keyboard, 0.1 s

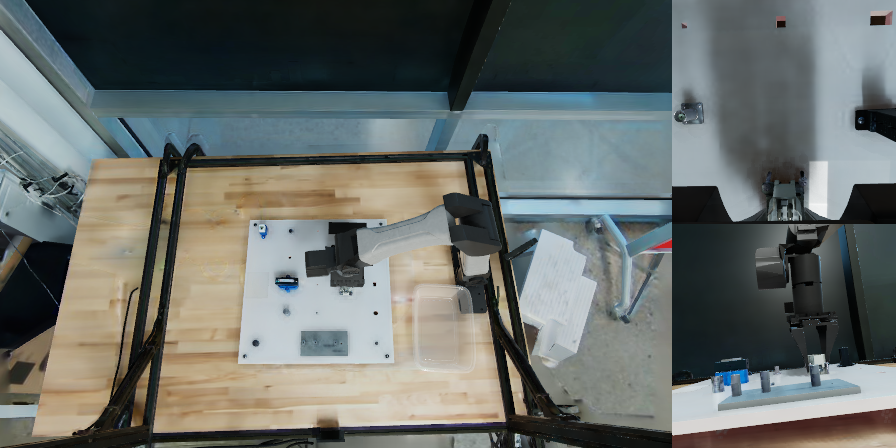R 26 1045 256, -1 98 20, 100 1 -1, 27. Camera 1094, 0 93 38, 100 0 0

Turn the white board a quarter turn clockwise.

> x27
